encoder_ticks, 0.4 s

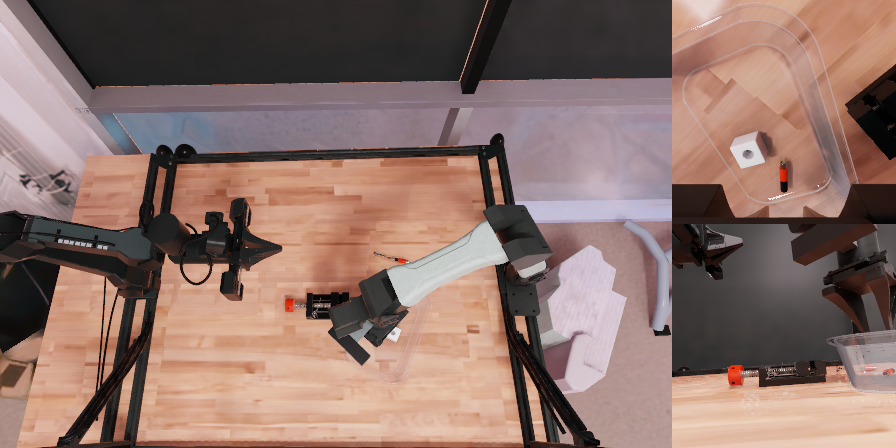R joints 20 116 88 -67 1 -26, 313 87 72, -5 -4 -100, 71 -70 -1, 30. Camera 427 323 1072, 1 -40 -92, -100 1 -1
2270,3364,3054,1291,2059,1754,30

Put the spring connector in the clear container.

2157,3199,2944,1341,2064,1992,47
